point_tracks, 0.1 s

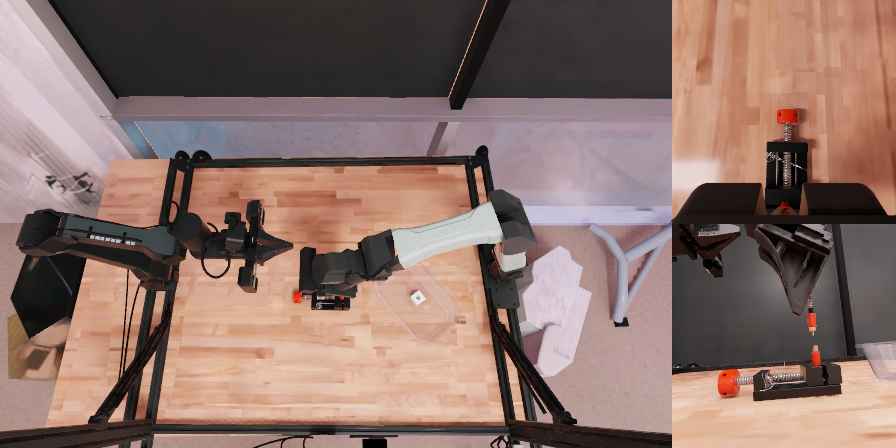R 1 157 979, -49 35 80, 0 -92 40, 3. Camera 1074, 2 -40 -92
0: (363.9, 277.5, 0.883)
1: (336.4, 294.4, 0.974)
2: (336.3, 285.1, 0.984)

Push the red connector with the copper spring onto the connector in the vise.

0: (364.2, 278.1, 0.887)
1: (337.9, 294.6, 0.980)
2: (337.8, 286.5, 0.988)
